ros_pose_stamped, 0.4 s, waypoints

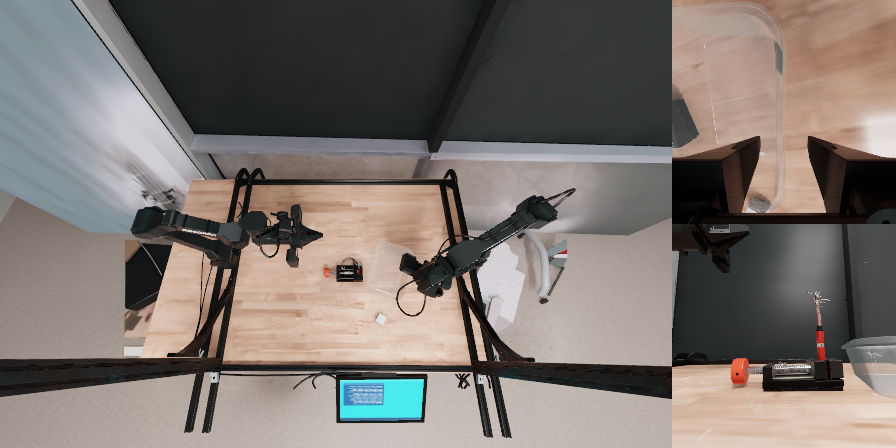R 216 72 82, 32 -9 -94, -90 28 -33, 38. Camera 484 338 1043, 1 -43 -90, -100 -1 -1
pose: {position: {x: 0.2162, y: 0.0723, z: 0.0823}, orientation: {x: -0.585, y: 0.794, z: -0.134, w: 0.101}}
gripper: {position: 0.0381}

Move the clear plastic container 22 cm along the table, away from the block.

pose: {position: {x: 0.2279, y: 0.0691, z: 0.0500}, orientation: {x: -0.585, y: 0.794, z: -0.135, w: 0.101}}
gripper: {position: 0.0263}
